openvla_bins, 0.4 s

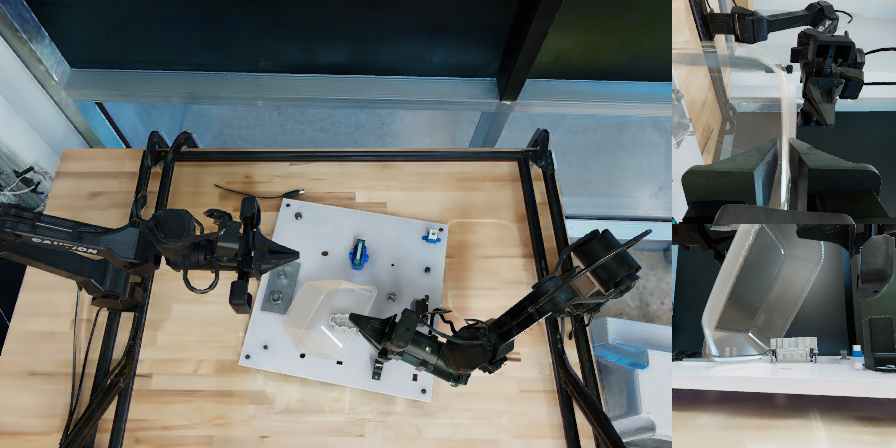R 33 162 828, -90 -41 13, 5 -39 -92, 7. Camera 1020, -1 -43 -90

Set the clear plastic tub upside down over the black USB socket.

147 142 132 119 148 125 127
